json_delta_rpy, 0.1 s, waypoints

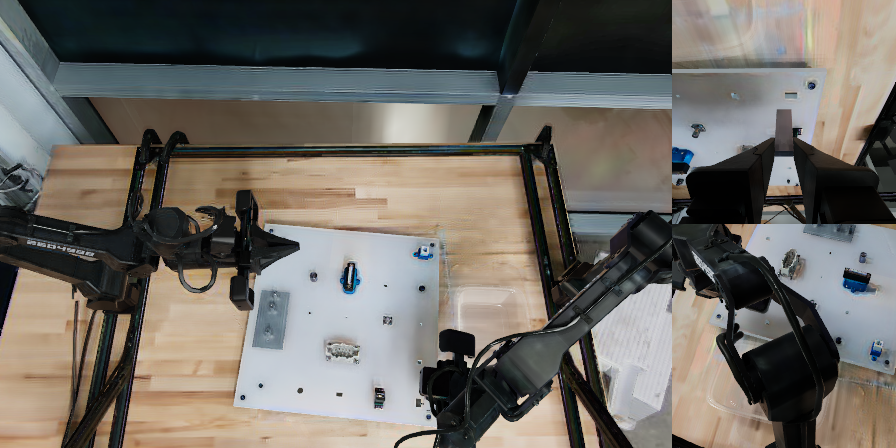R 308 197 117, 41 -5 -91, 11 99 0, 16. Camera 473 307 1043, 0 -42 -91, -100 0 0

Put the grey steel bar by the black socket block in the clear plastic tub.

{"arm": {"position": {"x": -30.3, "y": -18.1, "z": 4.9}, "rotation": {"roll": -0.4, "pitch": 0.5, "yaw": -0.4}, "grip": 0.00}}
